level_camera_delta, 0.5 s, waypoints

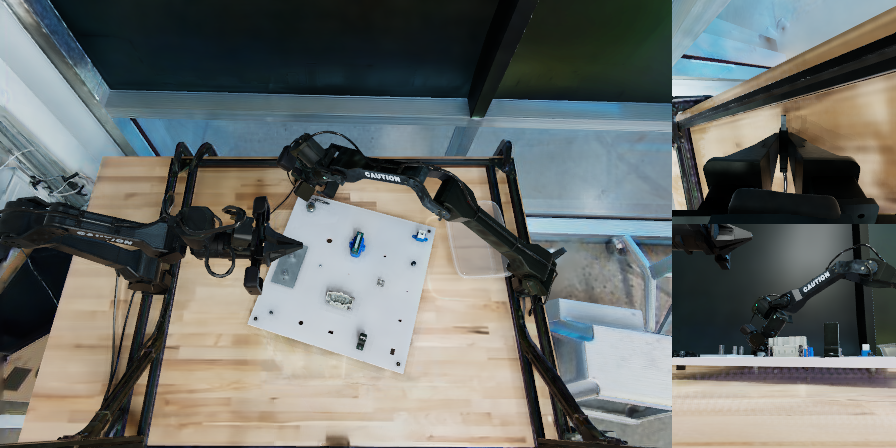R -114 987 631, -53 75 39, 74 64 -20, 7. Camera 1009, -1 90 43, 100 1 0

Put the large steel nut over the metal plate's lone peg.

R501498499500500500515
